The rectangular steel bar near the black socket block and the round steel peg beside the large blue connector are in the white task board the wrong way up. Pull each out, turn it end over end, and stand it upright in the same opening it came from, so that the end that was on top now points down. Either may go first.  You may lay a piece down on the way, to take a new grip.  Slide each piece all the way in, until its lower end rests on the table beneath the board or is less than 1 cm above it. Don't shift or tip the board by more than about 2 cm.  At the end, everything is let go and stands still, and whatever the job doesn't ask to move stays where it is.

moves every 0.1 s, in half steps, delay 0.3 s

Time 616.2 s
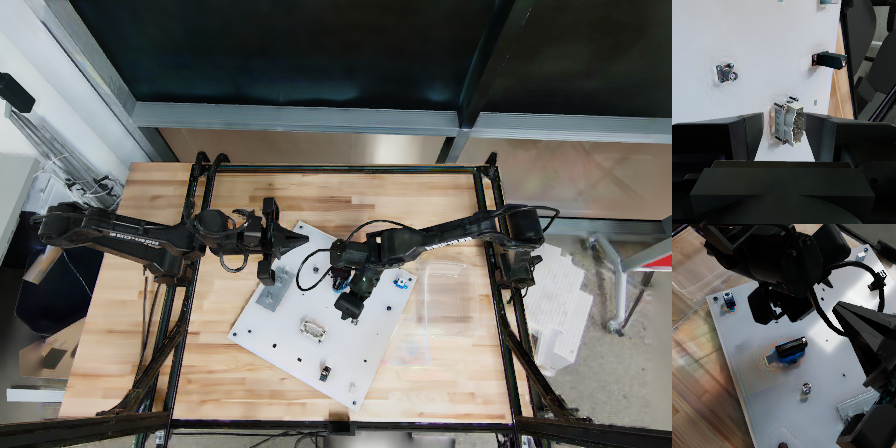C565 R497737298461575446480436426033

R458506569548428555500
R456508569548430555500
R447516573541442548500
R443524573534452538500
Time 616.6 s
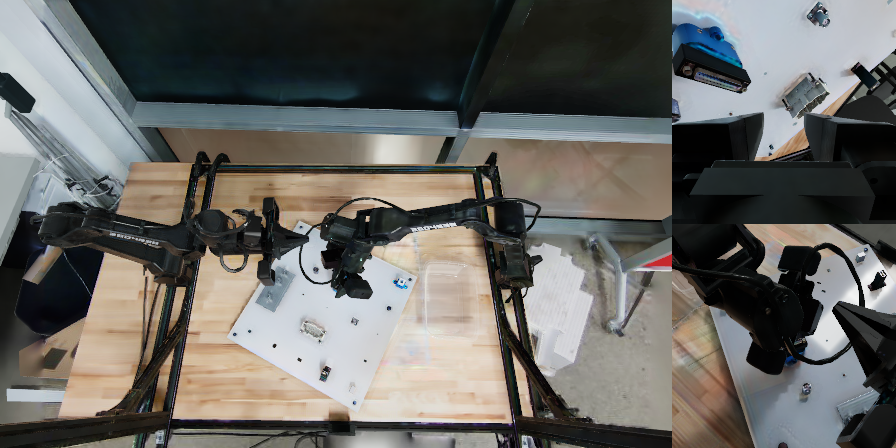C565 R490737313458575448544467417033

R453536553518474521500
R467548534505492507500
R484544514
R493530505
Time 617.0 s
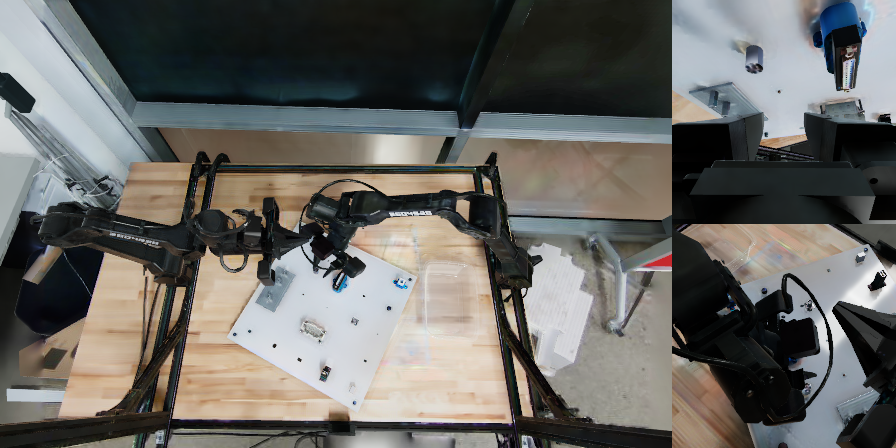C565 R480742327455574450575501434033

R501514502
R501506502
hold
hold
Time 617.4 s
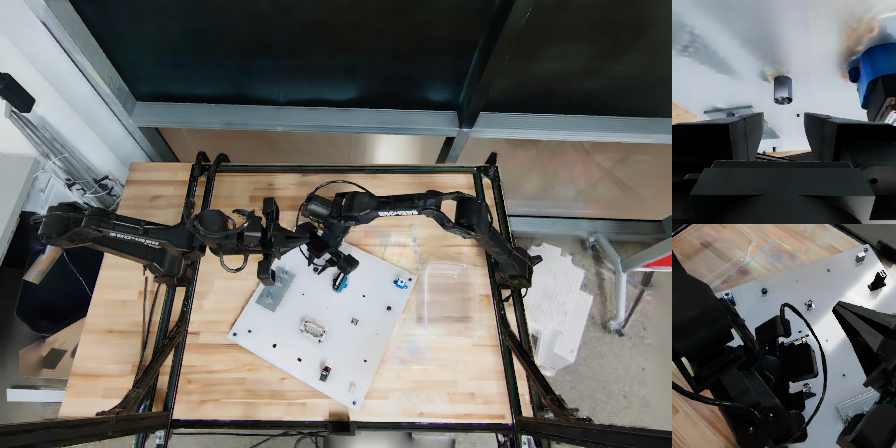C565 R478749328456574450574499433033

hold
R498506501
R499518498
R499524498
R499526498
R499520498
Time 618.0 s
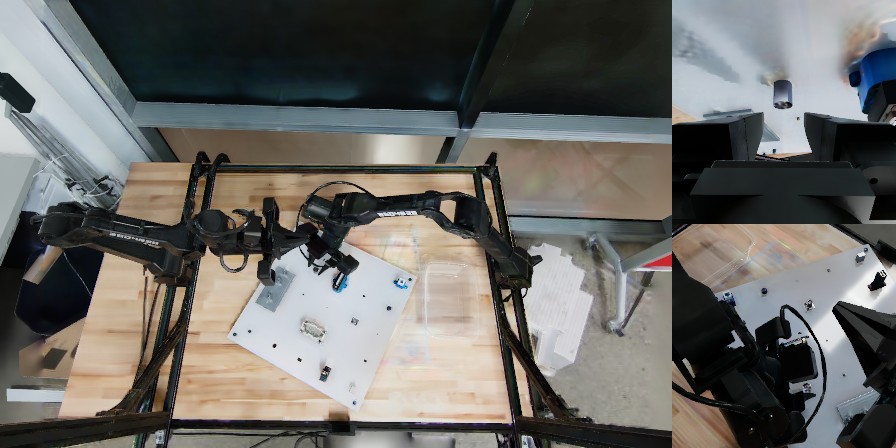C565 R478751328455574450574499433033

R499514498
R500508500
hold
hold
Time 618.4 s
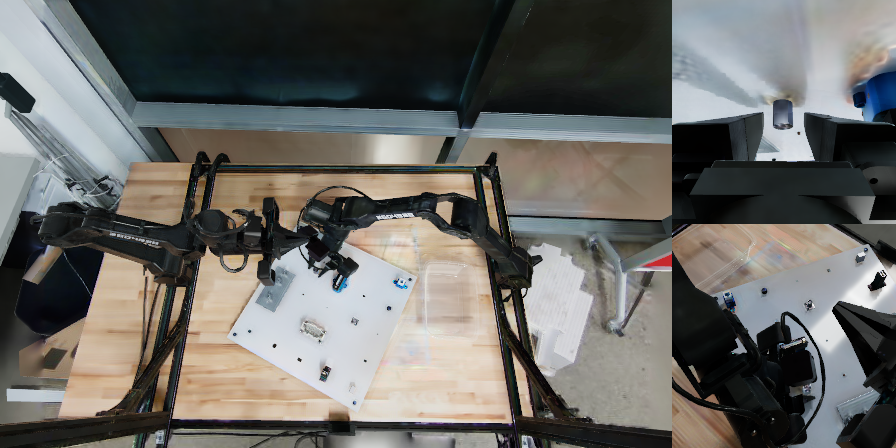C565 R478755328456574450574499433033

hold
R502500499500500500467
R502500499500500500467
R498498501501500502480
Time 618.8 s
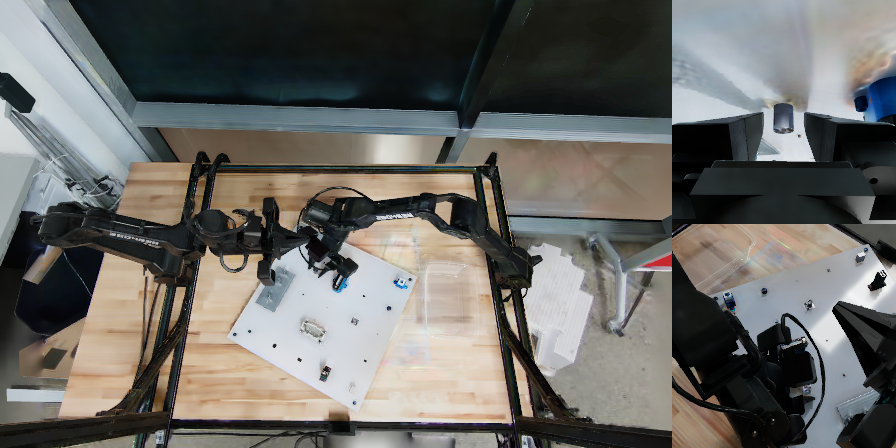C565 R478755328456574450574499433033

R500498500501500502485
R500498500500500500485
R500500500500500500485
hold
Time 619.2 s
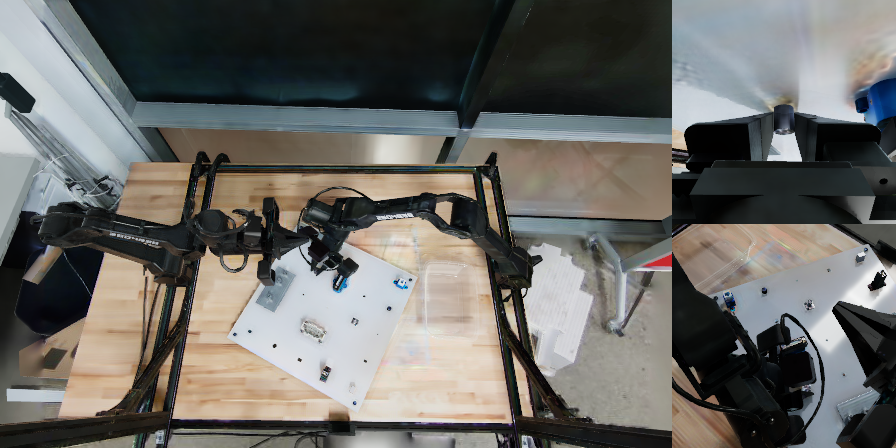C565 R478755328455574450574500433016

hold
hold
hold
R500494500
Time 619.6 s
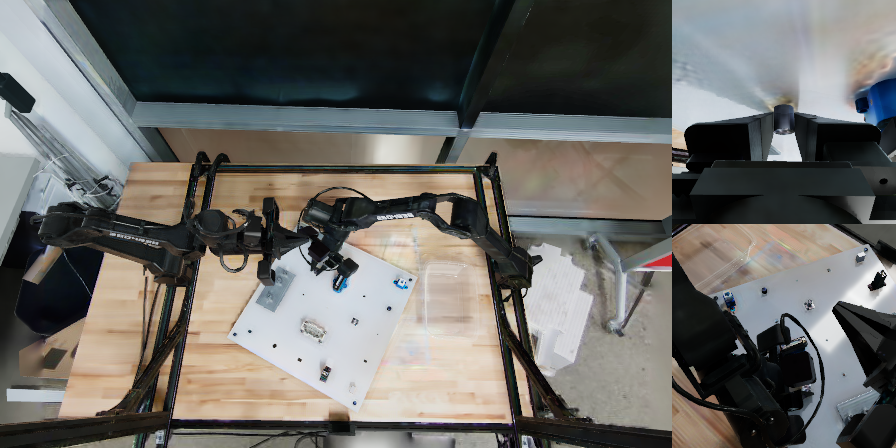C565 R478755328455574450574500433016

R500490500
R500476500
R499462498
R513454505
R525452513
R564468522510498489490
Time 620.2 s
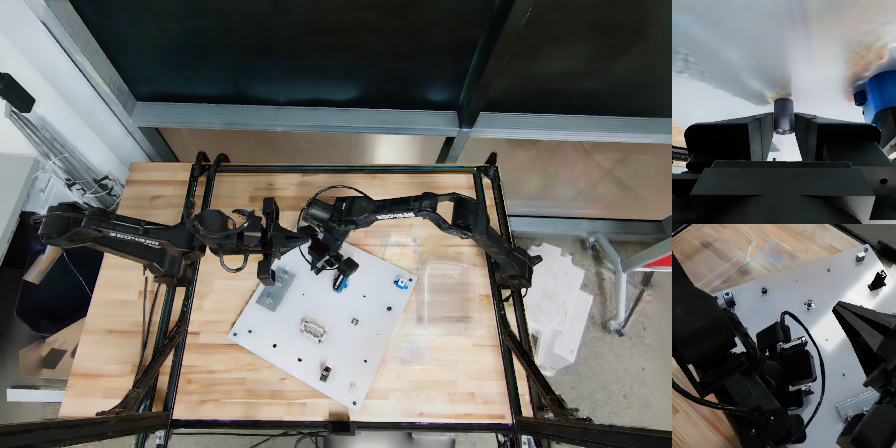C565 R478752328455574450574500433016

R592484532522496480490
R596500519539490470490
R586504502549486463490
R571508482557482462490
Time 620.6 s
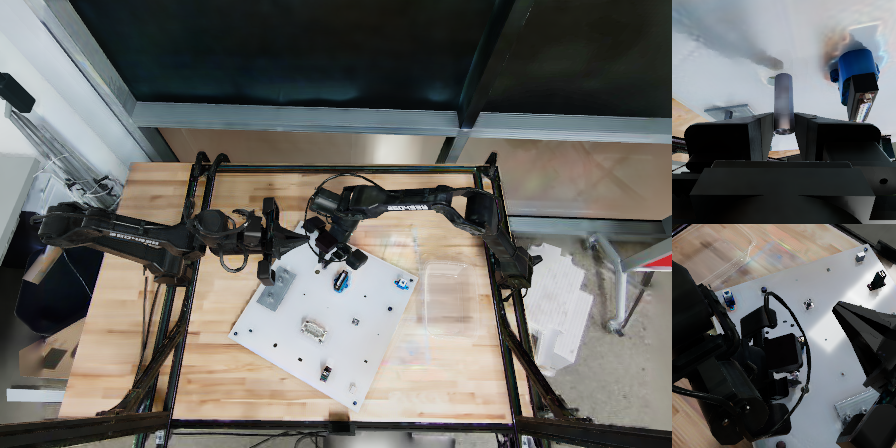C565 R489745333461581455575499434016

R563510475560480463490
R551514462564474466490
R542514457565470469490
R534516452564468472490
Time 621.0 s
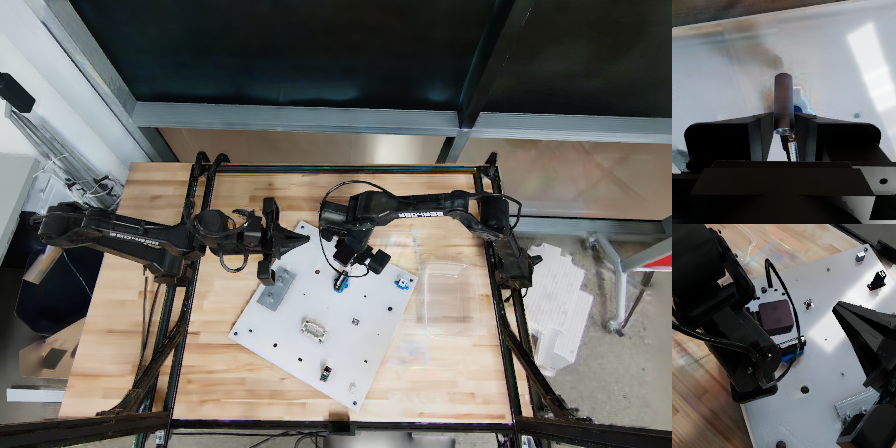C565 R506746329492599492585503447016

R527516451566466476490
R518516457565462478490
R513516459565458480490
R506512478555464485490
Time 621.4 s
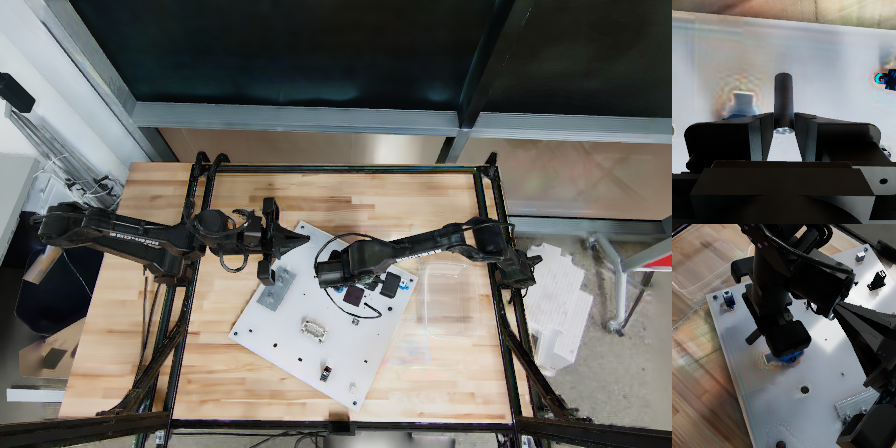C565 R512750320506593536595505471016

R500506491545468489490
R498504501528478494490
R498506501518486496490
R498506501505496498490
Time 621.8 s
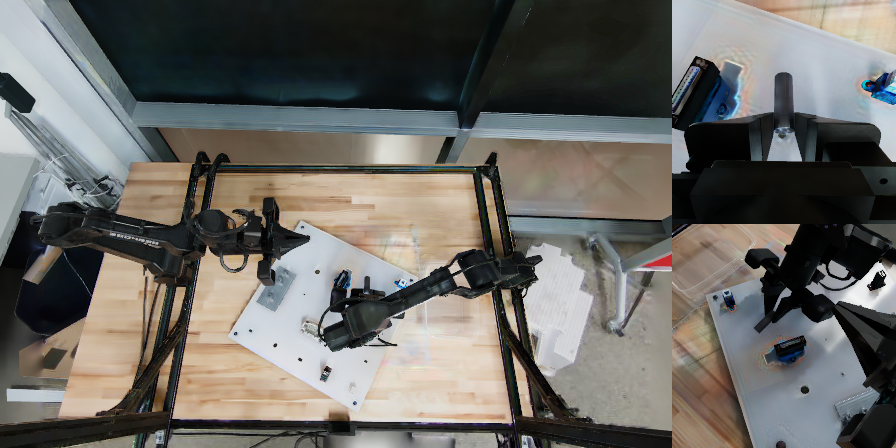C565 R513752315503576565600502494016

hold
hold
hold
hold
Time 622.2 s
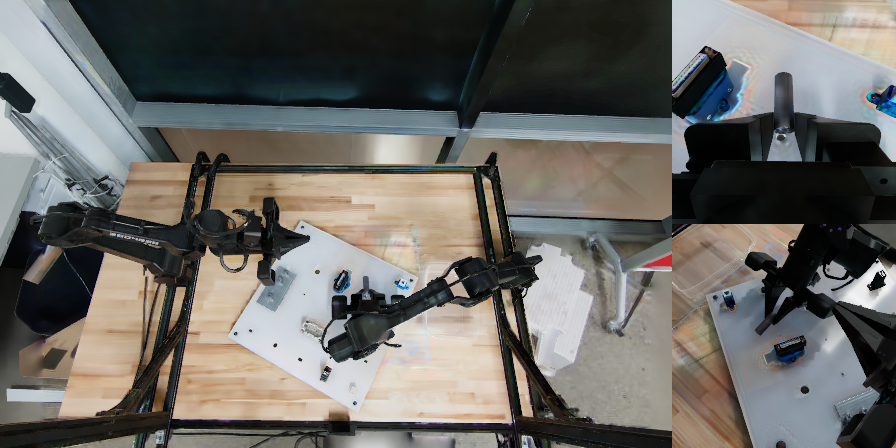C565 R513753316501571571600500500016

hold
R499502498
R500508500
R500510500
R501512502
R502512499
R501512502
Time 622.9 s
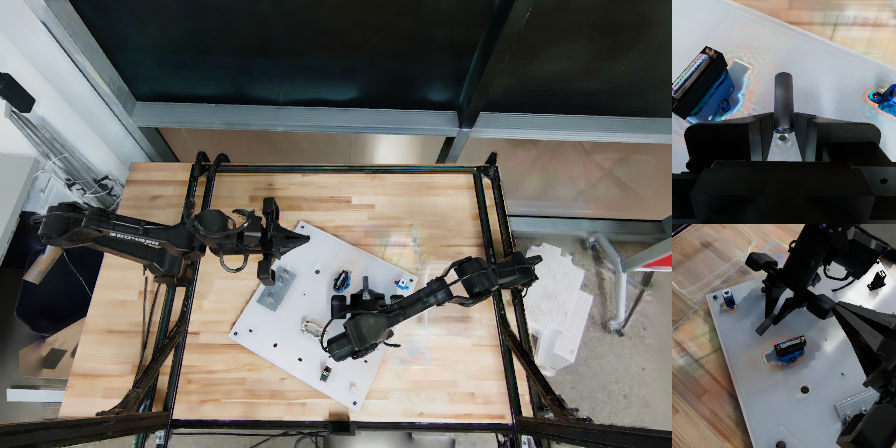C565 R513754316500571571600500500016

R500500500
R500500500
hold
hold
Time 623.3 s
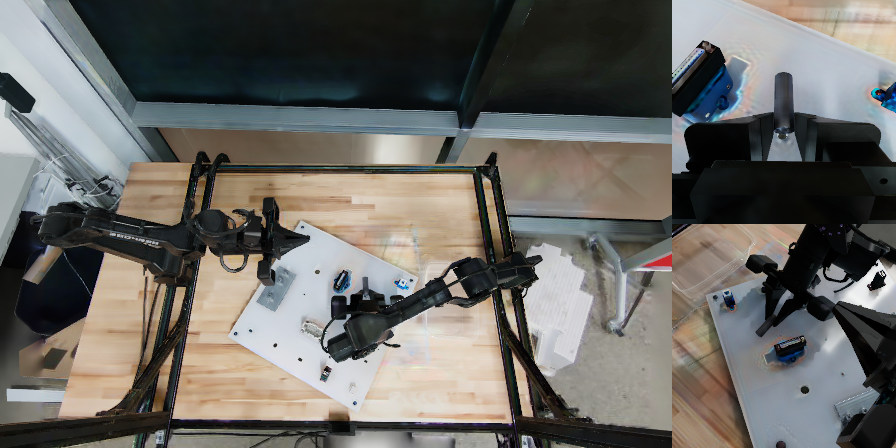C565 R513755316500571571600500500016

hold
R499500498501500502519
R501502502500500500519
R501502502500500500516
hold
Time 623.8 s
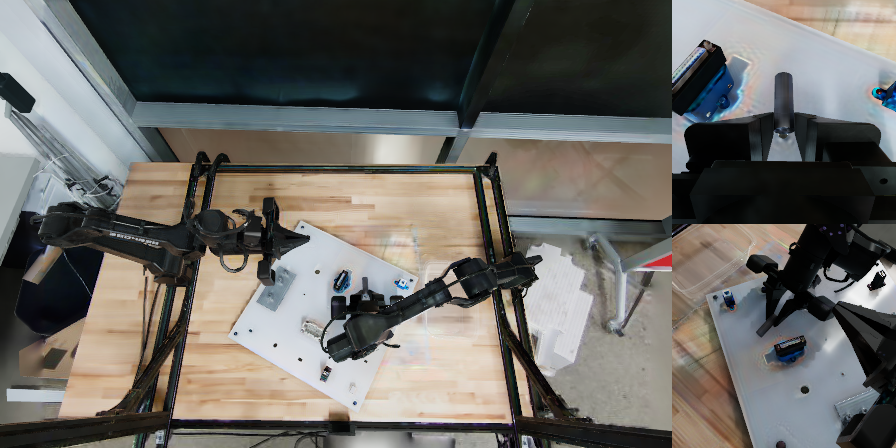C565 R513755316500571571600500500017

hold
hold
hold
hold
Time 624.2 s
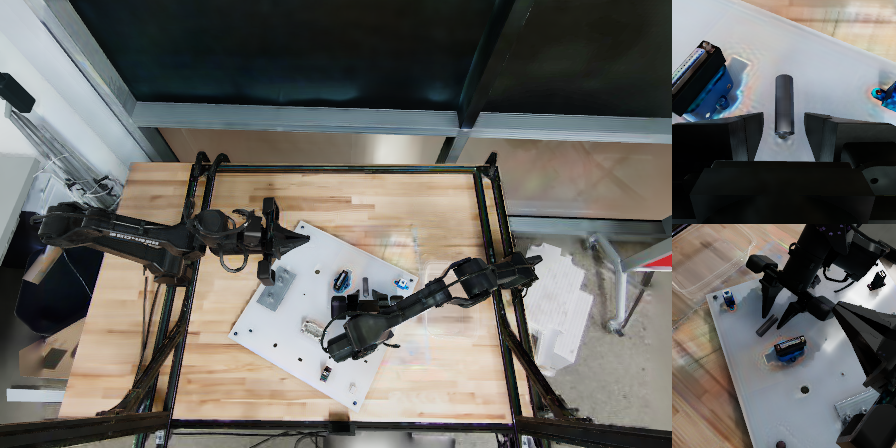C565 R513755316500571571600500500033

hold
R502498499496506502500
R499494498492514506500
R499488498483532516500
R502482499476546526500
R504482500466568537500
R507482501459582542500
R511486504456596539500
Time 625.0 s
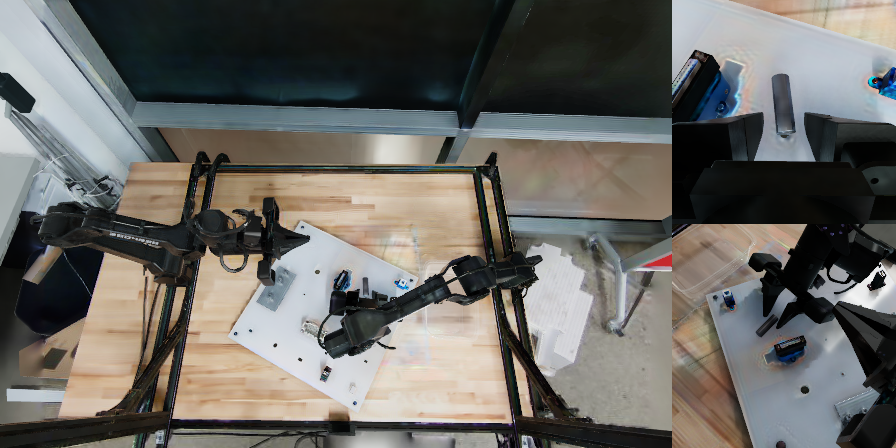C565 R513753315506578563598509480033

R514490507456600530500
R515494509459604520500
R513492510462608512500
R507494510462608503500
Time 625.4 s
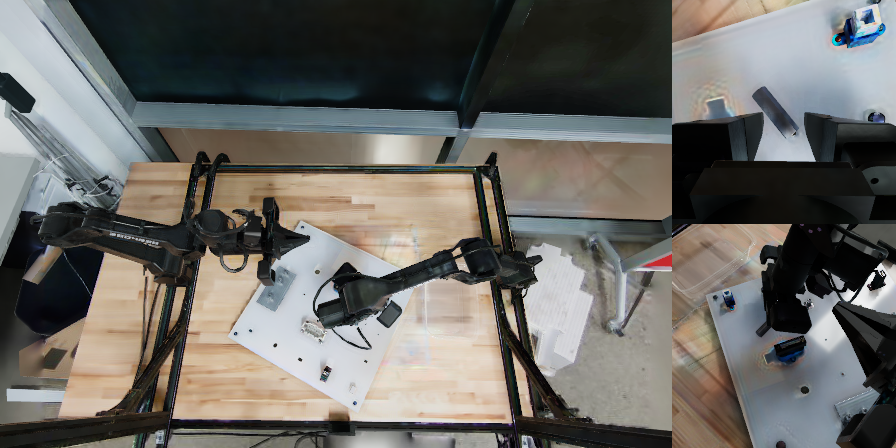C565 R516751316515595527554514417033

R502494510460608498500
R495492513460608493500
R490490513460608489500
R487494510460606478500
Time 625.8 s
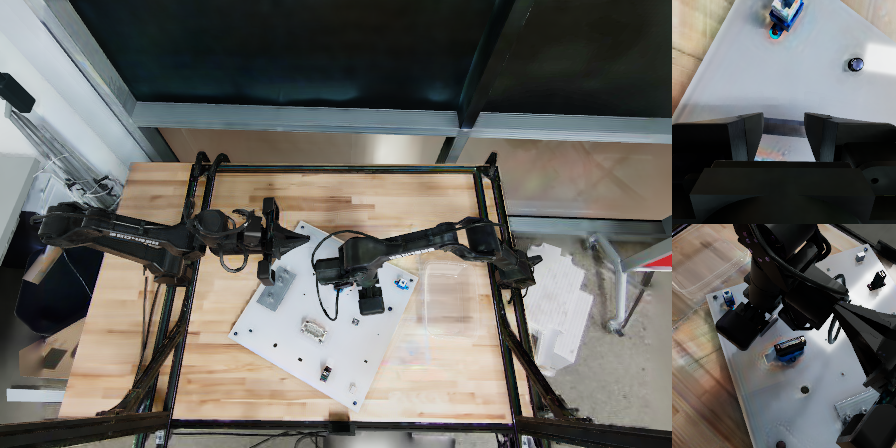C565 R517750318519598492490494401033

R482496508457602471500
R485502505457596462500
R488508503456588454500
R494514501462570458500
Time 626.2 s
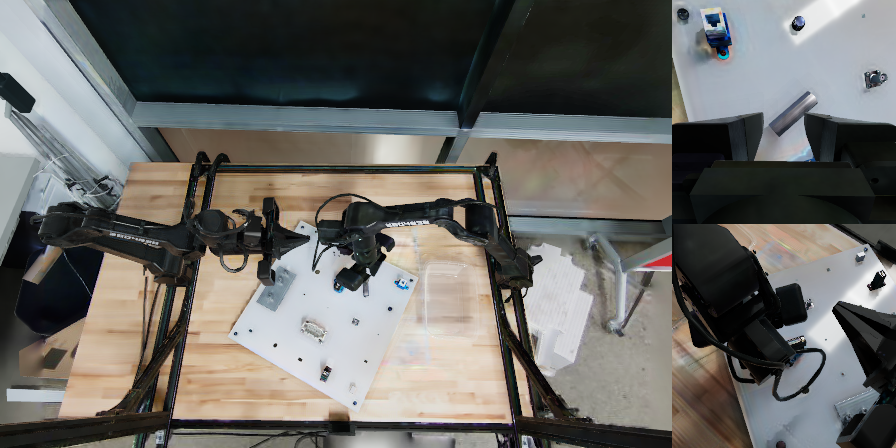C565 R514749321512588454424478439033

R497516499470556465500
R499514498480536478500
R497512499487524486500
R497506499496510495500
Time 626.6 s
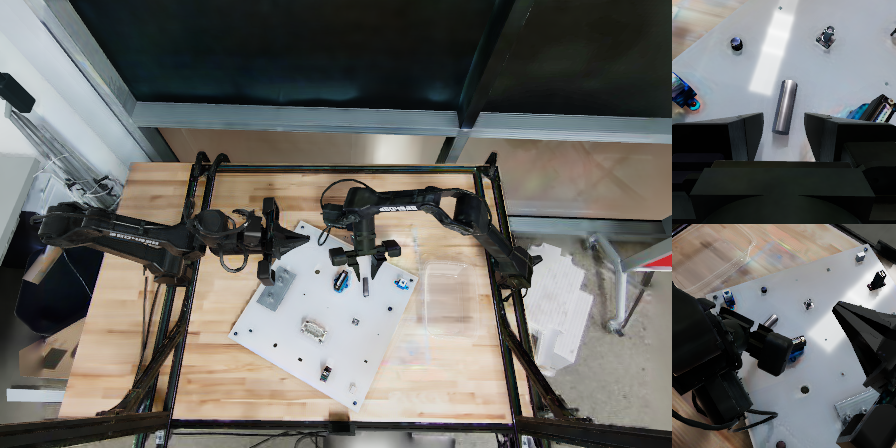C565 R513751321504571429401495490033

hold
hold
hold
hold
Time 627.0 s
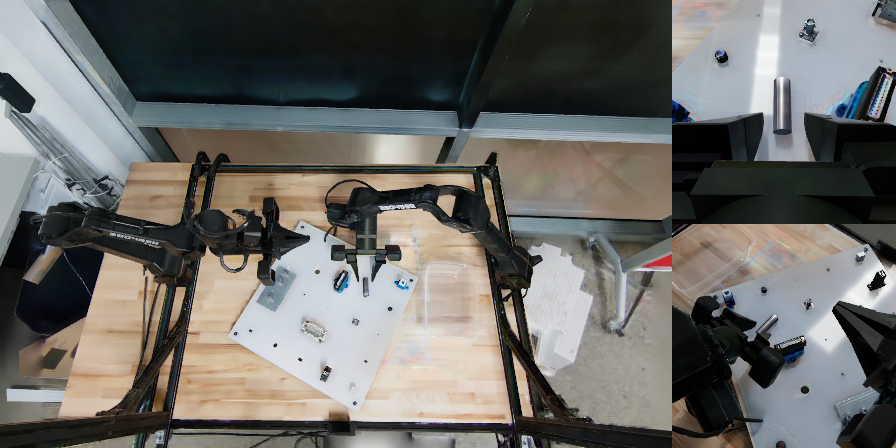C565 R513753321500567426400501501033

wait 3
R500504500
R502508499
R501510497
R501510497
R501512497
R502512499
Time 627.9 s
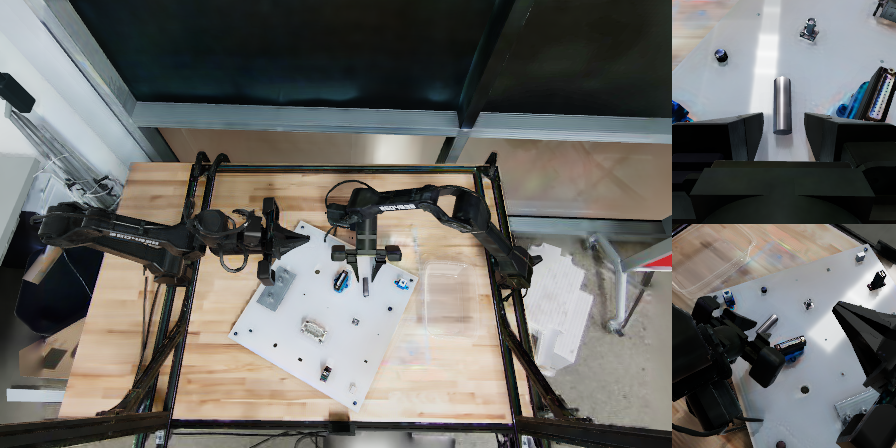C565 R513754321500567426400500501033

R500512500
R501514497
R500500500
R500500500500500500500
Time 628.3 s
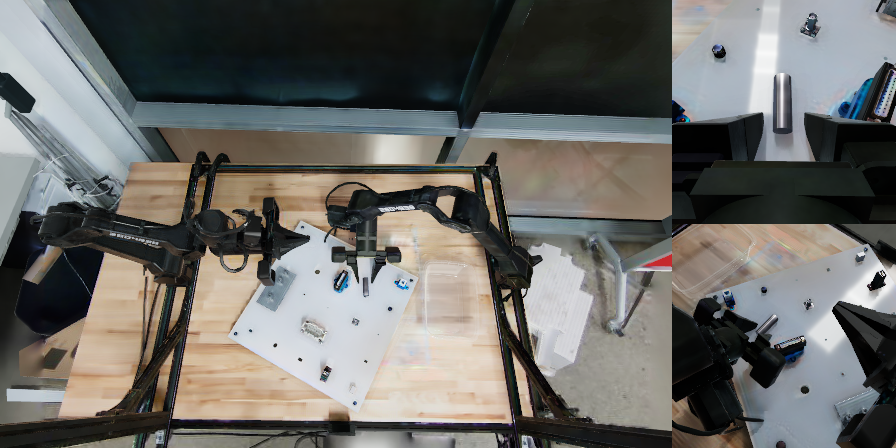C565 R513755320499567426400500501033

R498500501
hold
hold
R500502500500500500466
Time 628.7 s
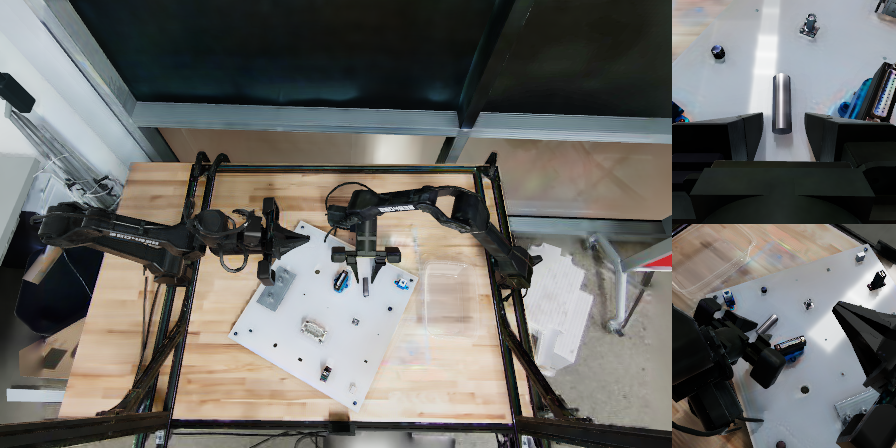C565 R513755320499567425400500501034

R501502502500500500466
R502502499500500500479
R500500500500500500484
R500500500500500500484
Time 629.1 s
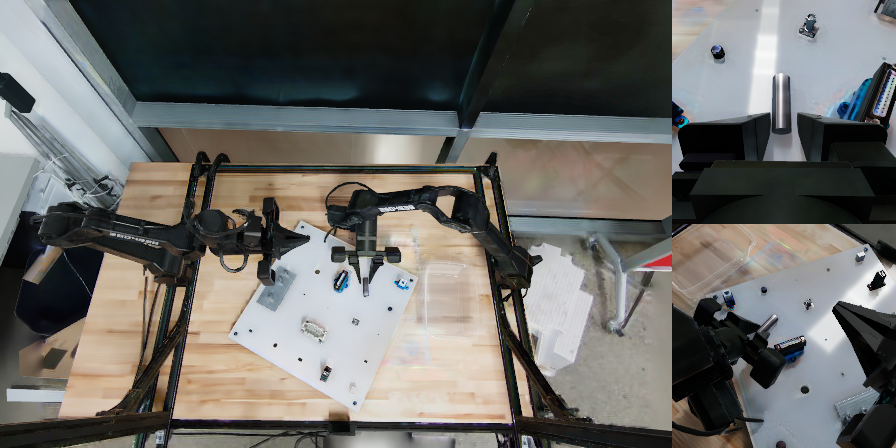C565 R513755320499567425400500501016

R500502500500500500484
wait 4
R502492499
R500478500
R495468513507484521490
R490462522514466542490
R477460543523448562490
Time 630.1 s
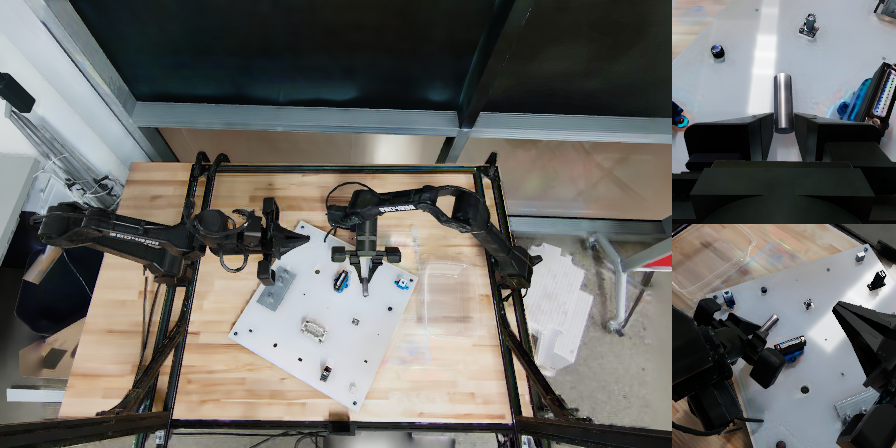C565 R513754321499567426400500501016

R466458561527440571490
R455462566530434574490
R445466559533430575490
R436472539537426575490
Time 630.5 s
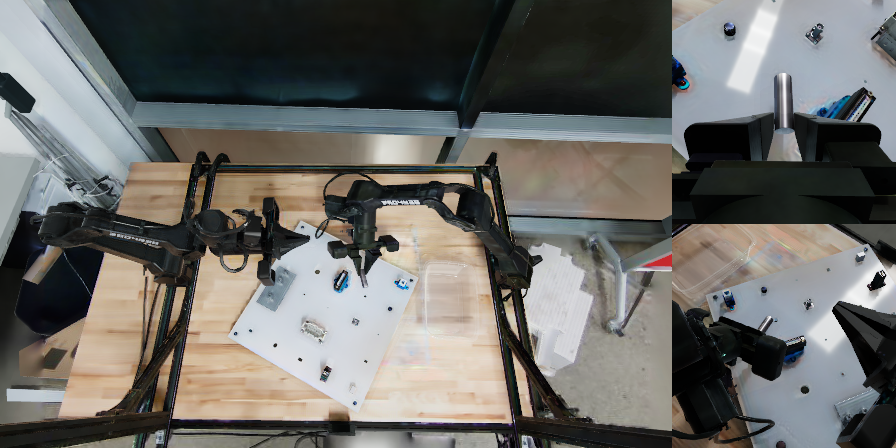C565 R508747328495575434412465468016

R432474523540424576490
R428482499542422571490
R422488482545424568490
R426498467548424564490
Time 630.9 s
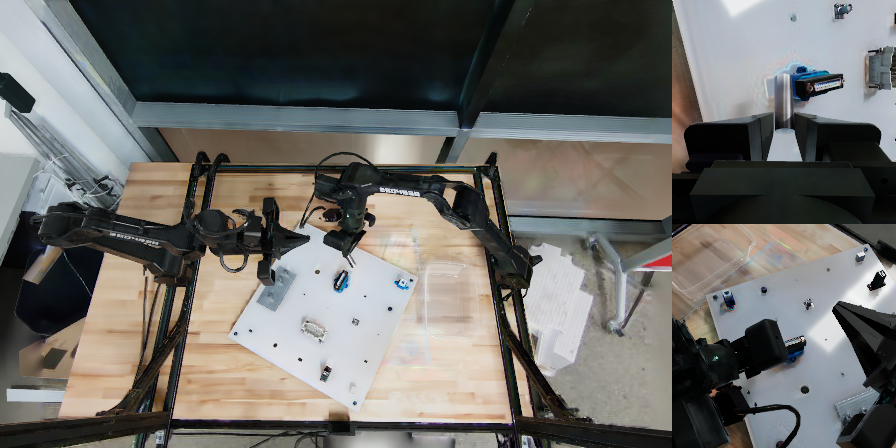C565 R495742337482584449474446420016

R432504460549426562490
R454508470545436552490
R472510482541446543490
R489512494527466527490
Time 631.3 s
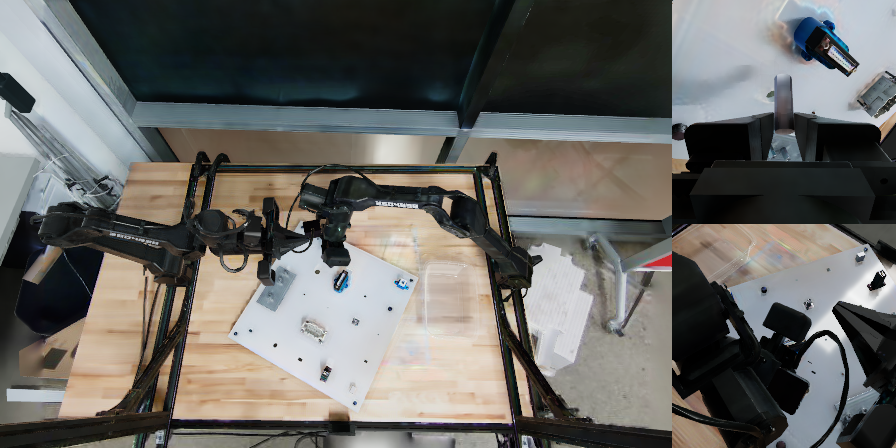C565 R482742331469587462533472410016

R497514497515482515490
R499504498505492507490
hold
R498494501
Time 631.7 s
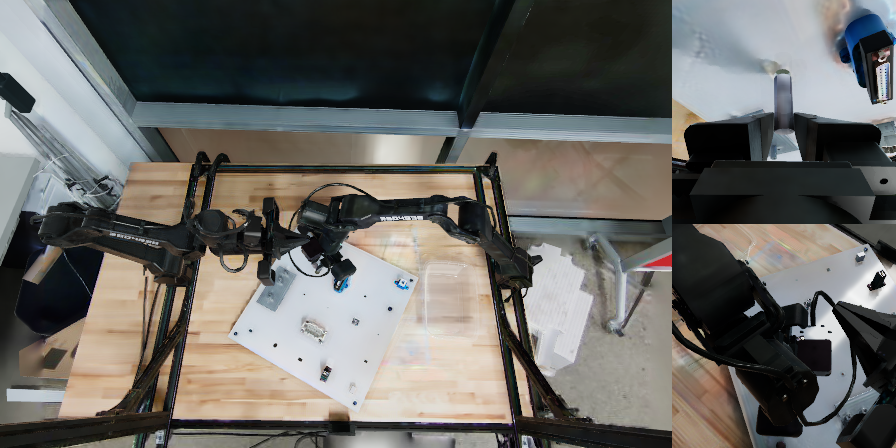C565 R479746329460586470560500420016

hold
R497494499
R497494499
hold
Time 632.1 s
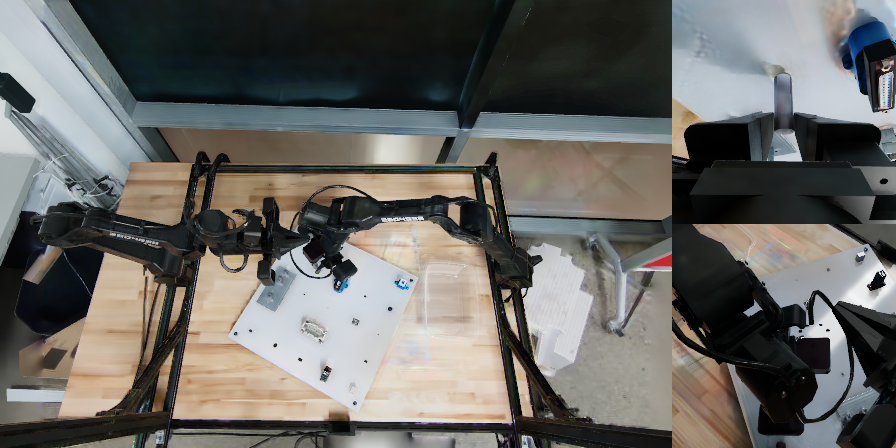C565 R479746329460586470561500421016

R499496498
hold
R499504498
R501514502
R500518500
R500518500
R499512498
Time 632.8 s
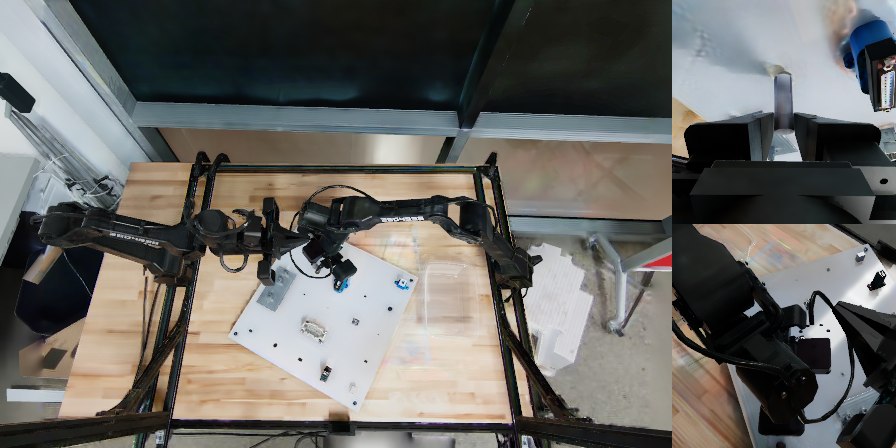C565 R479747329460586470561501421016

R499508498
R499506498
R499506498
R499502498
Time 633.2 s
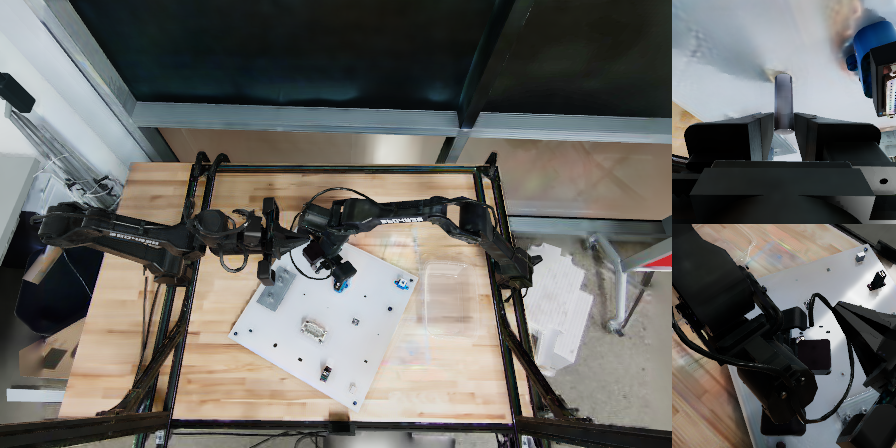C565 R478748328458585469561501421016

R499502498
R497504499
R497502499
R497502497
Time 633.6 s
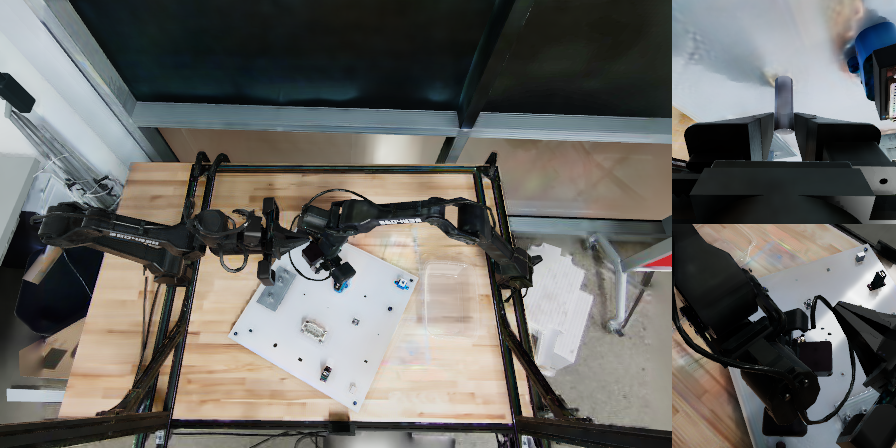C565 R478749328459586469561500421016

R497502497
R500504500497500503490
R503506501493500510490
R504508505492500512490
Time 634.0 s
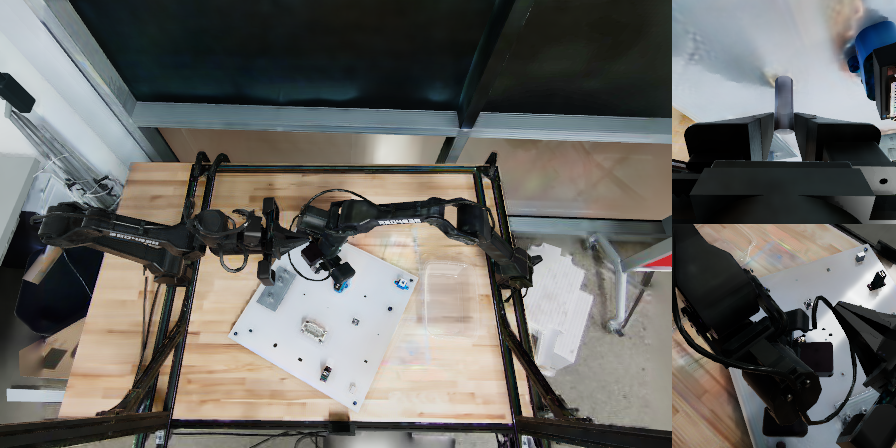C565 R478749328459586469561501421016

R505506502490500511490
R503504503491500510490
R504504505491500510490
R506506504491500510490
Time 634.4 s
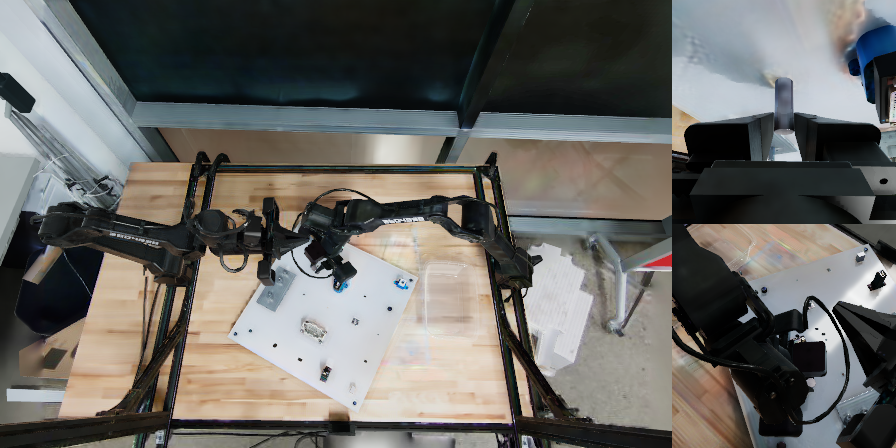C565 R478749329453581465561501420016

R506510504491500510490
R503502501495500509490
R503504501
R502504499
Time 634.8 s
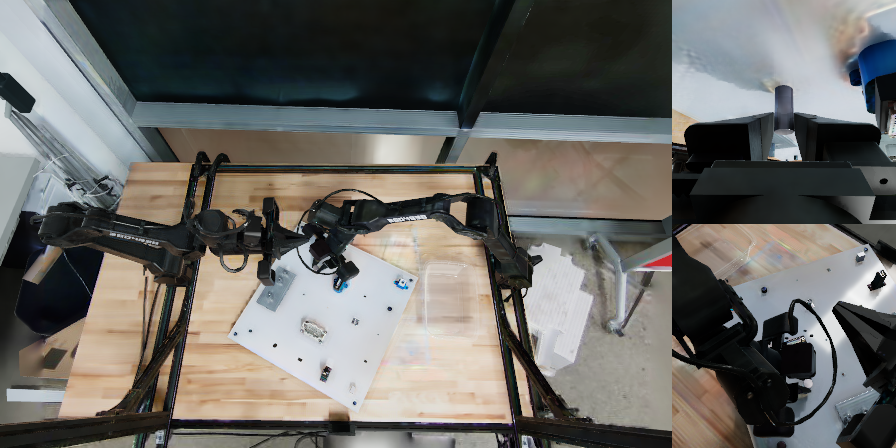C565 R479751329447575460561501420016

R502506499
R500500500
R500500500
hold
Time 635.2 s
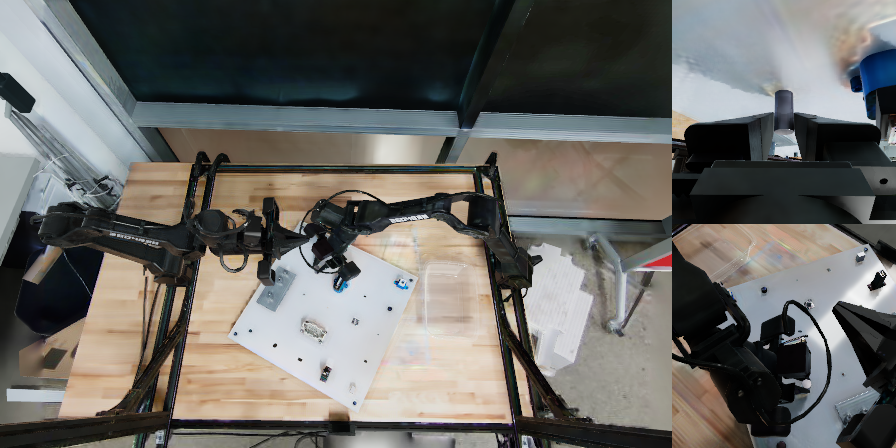C565 R479752329446574460561501420016

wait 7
R500504500
R499510498
R498510501
R500510500
R498510501
R500508500
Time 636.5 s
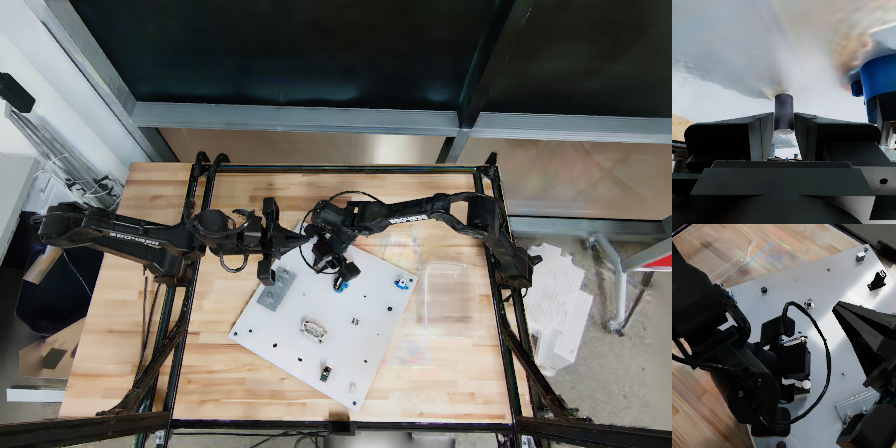C565 R479753329446574460560501420016

hold
hold
hold
hold
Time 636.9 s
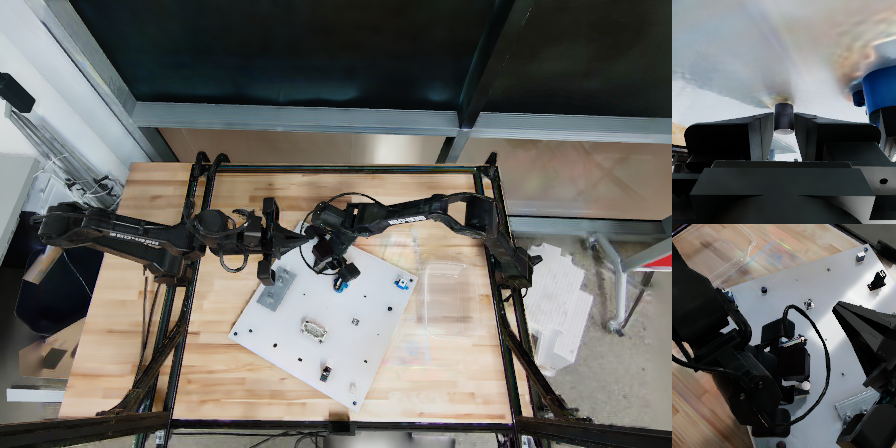C565 R479754329446574460560501420016

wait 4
R500500500500500500514
R498498501500500500513
R500500500500500500511
hold
hold
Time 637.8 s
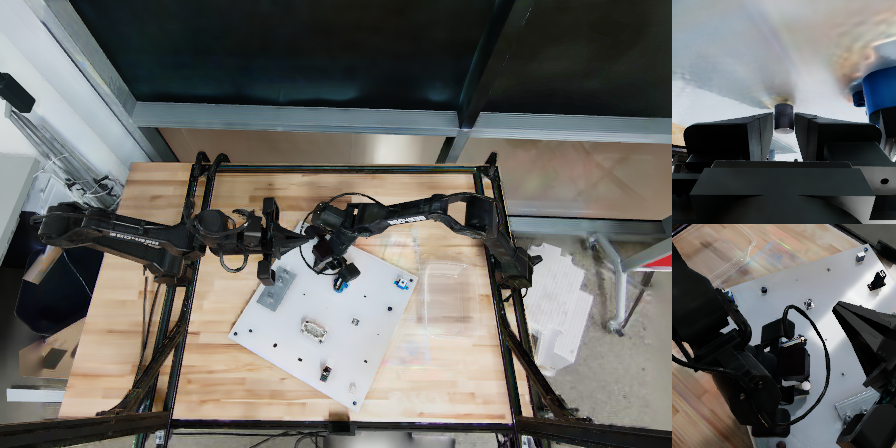C565 R479755329446574460560501420026

hold
hold
hold
hold
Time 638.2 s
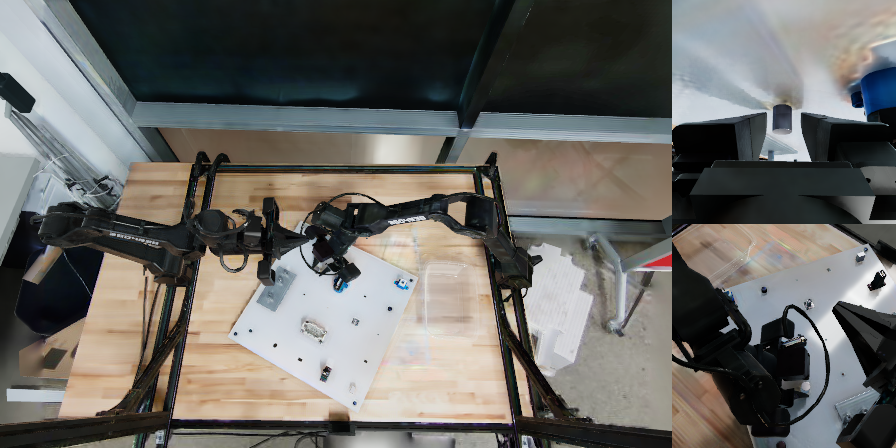C565 R479754329446574460560501420027

R498492501
R498482501
R499462503501500506500
R501442497503500512500
R526436500506500519500
R547430497508500527500
R577450497505500515500
